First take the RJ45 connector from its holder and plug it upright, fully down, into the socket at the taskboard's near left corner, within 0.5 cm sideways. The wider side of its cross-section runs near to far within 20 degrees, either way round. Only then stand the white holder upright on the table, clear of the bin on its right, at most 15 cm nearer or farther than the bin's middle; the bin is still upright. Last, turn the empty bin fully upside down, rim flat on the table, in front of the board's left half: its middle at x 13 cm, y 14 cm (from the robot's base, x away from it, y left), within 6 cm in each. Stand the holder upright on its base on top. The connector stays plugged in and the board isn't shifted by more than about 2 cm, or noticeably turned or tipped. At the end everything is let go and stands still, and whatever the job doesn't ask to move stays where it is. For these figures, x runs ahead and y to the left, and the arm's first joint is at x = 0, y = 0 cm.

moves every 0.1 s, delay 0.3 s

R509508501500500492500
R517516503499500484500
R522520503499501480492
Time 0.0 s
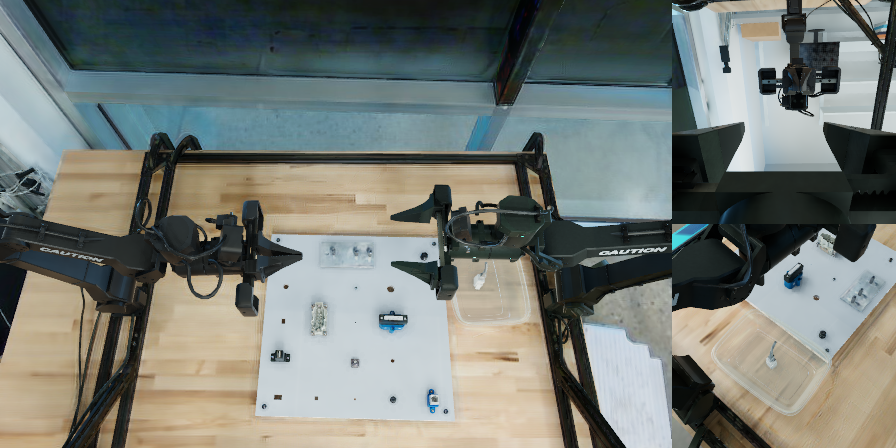C564 R522682334400504505495499400080

R522521503499501480492
R522519503499500481490
R522520504499501480495
R522520503498501480493
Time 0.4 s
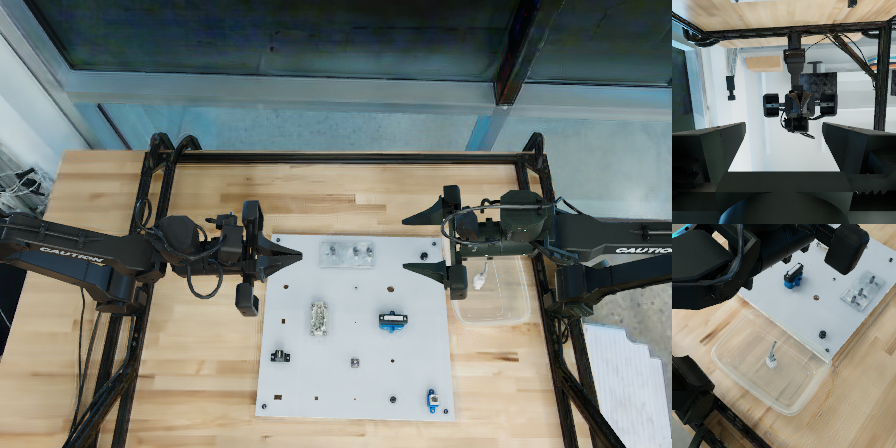C564 R529688334403525505494498400075

R522520502498500480495
R523520504499501481493
R523519503499501480495
R523520503499501480493
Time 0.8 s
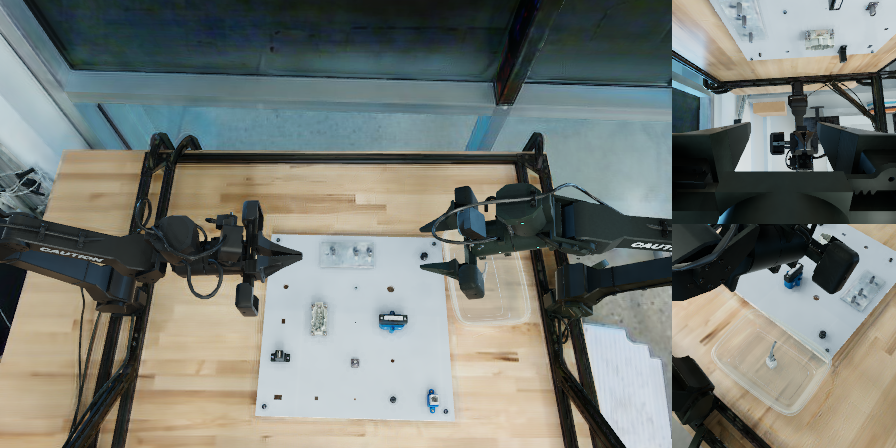C564 R539696336414551505493497400066

R522519504499500480495
R522520504499500480493
R523520503499500480495
R523520503499501480493
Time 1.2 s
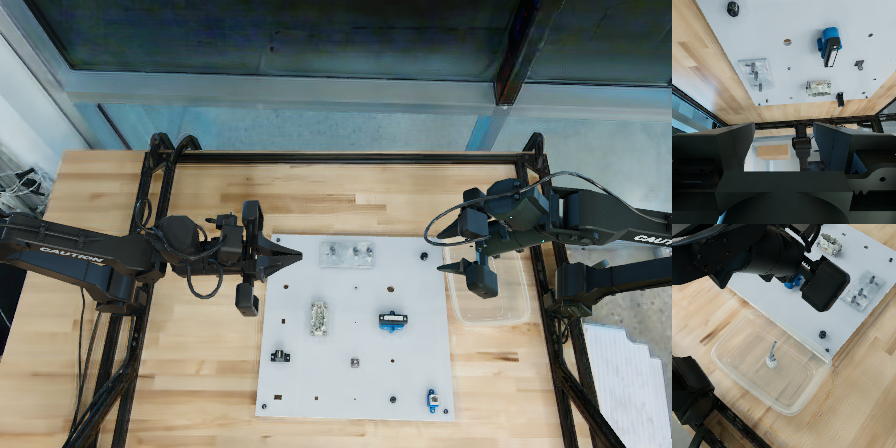C564 R548704336431572504491497400058

R523519504499501480495
R523518504499500481493
R523518503499500481495
R521517502499500482493
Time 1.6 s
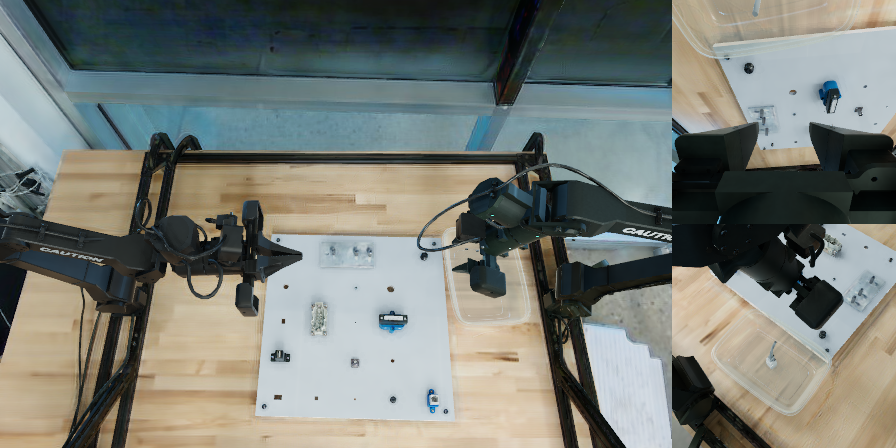C564 R558712338453588502490497401050

R518515503499501484495
R514512503500501487500
R508507501500500493500
R506505501500500495495
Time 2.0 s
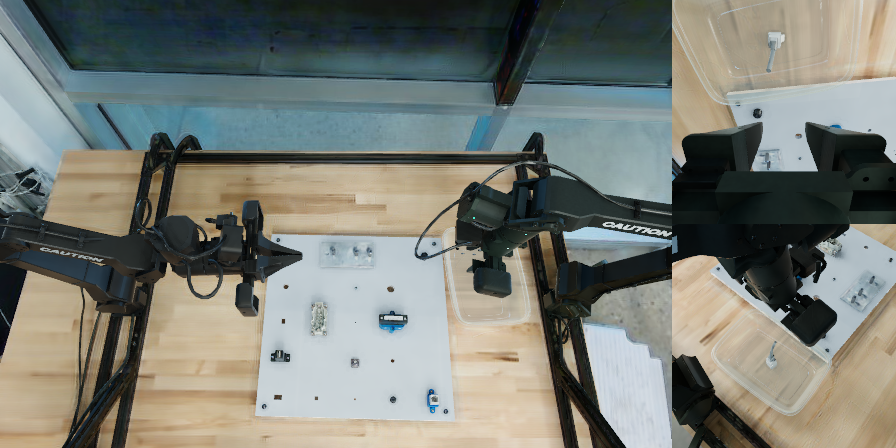C564 R567719339477597501489498401042

R507506502500500494495
R507506501500500494500
R506505500500500495500
R506504501500500495500
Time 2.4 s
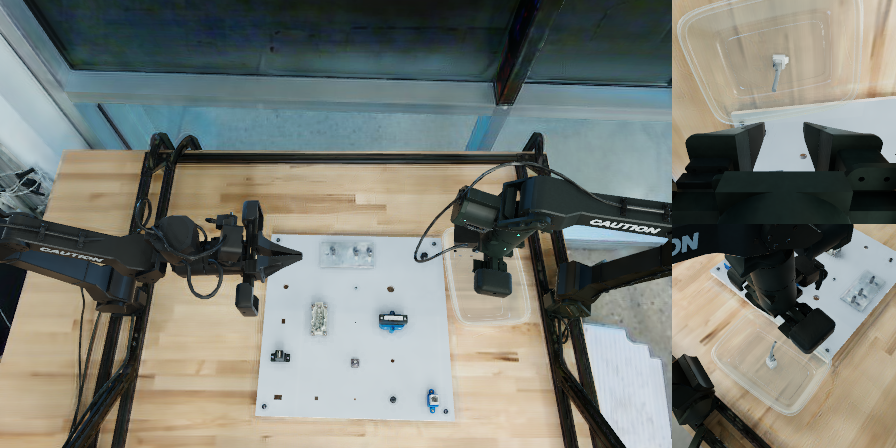C564 R571721339488599500488499401037

R506504501499500495500
R505504501500500495500
R504504501500500496500
R502502500
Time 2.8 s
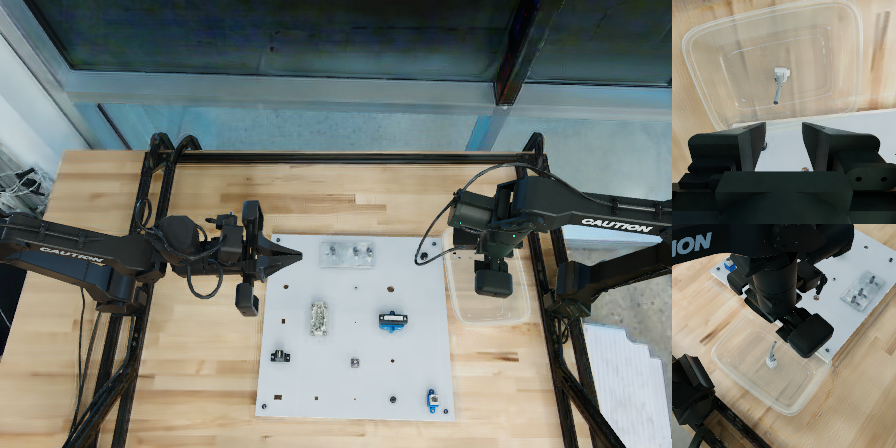C564 R573723339495600500488499401036

hold
hold
hold
hold
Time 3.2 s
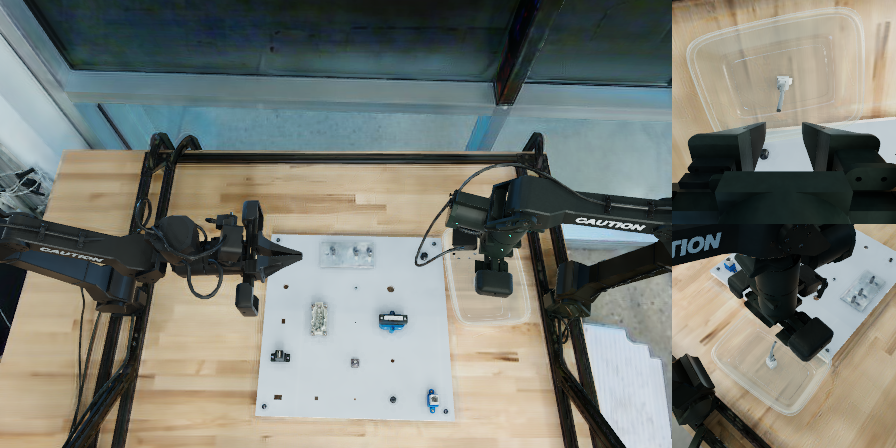C564 R575724340500600500488500401036

R507514499500500500494
R512528497500500500494
R513529497
R508529498
R505531499
R503524499
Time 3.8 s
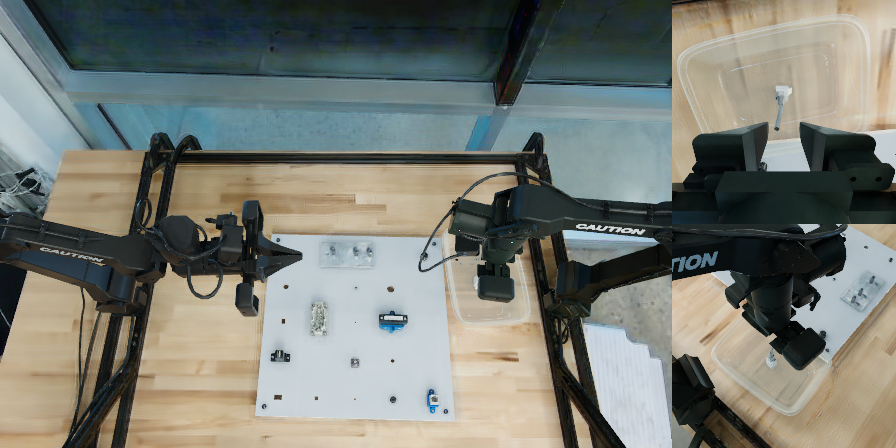C564 R578731339500600499488499401031

R502514499
R500509500
R500507500
R499505500
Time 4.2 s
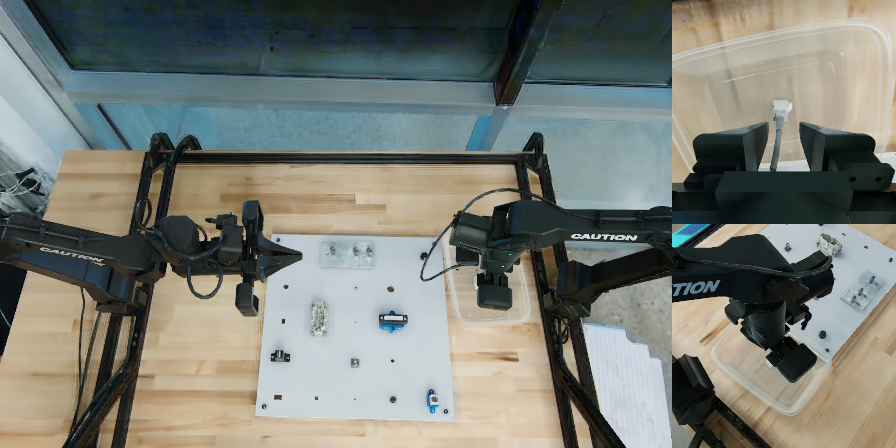C564 R580741338500600500488500401031

R500503500
R500502500
R500501500500500500469
R500500500500500500469
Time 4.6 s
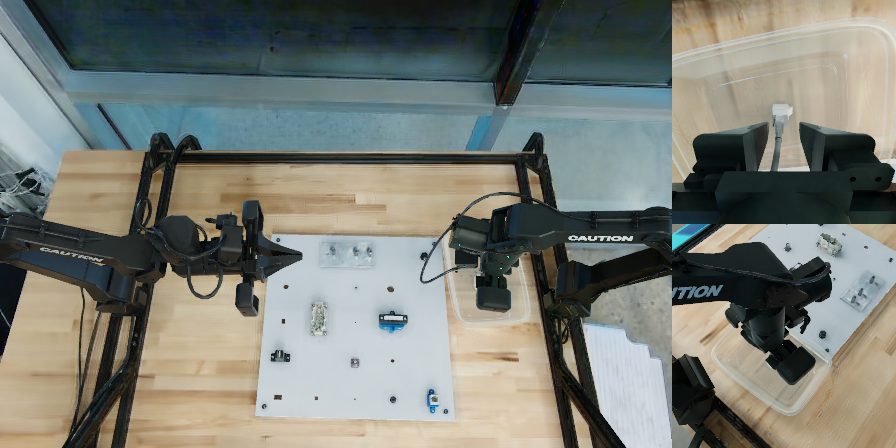C564 R580744338500600500488500401031

R500500500500500500482
R500500500500500500492
R500500500500500500493
R500500500500500500493
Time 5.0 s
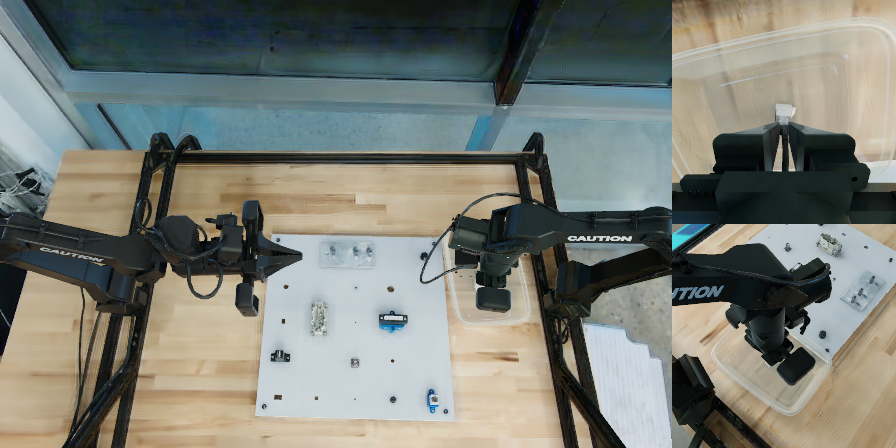C564 R580744338500600500488500401008

R500496500
R500492500
R499480500
R499470500
R500479500
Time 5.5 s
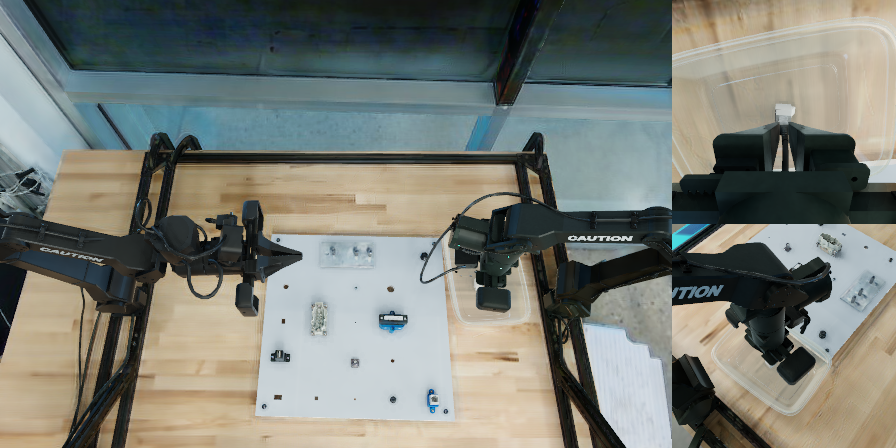C564 R580743338500600500488500401008

R501493500
hold
hold
R494486487501500501493
